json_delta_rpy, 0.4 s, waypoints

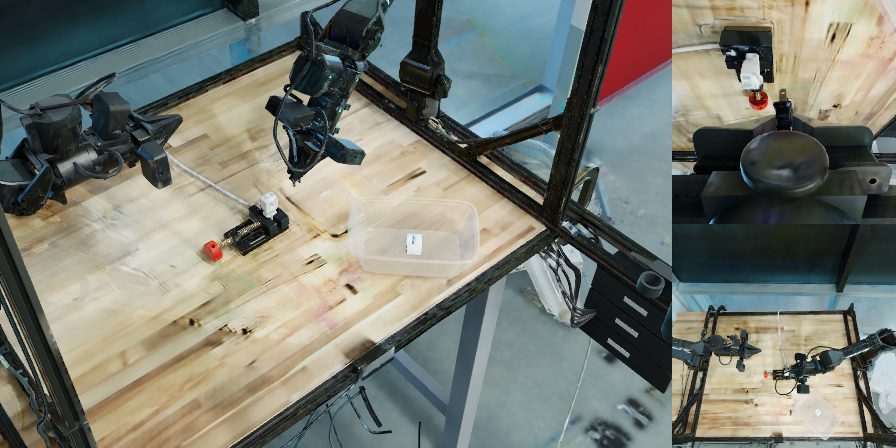R 385 93 147, 57 2 -82, -4 100 0, 13. Camera 968 913 1035, -44 -55 -71, -78 63 0

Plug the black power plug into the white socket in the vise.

{"arm": {"position": {"x": 22.1, "y": -27.1, "z": -11.2}, "rotation": {"roll": 0.0, "pitch": 0.0, "yaw": -1.6}, "grip": 0.00}}
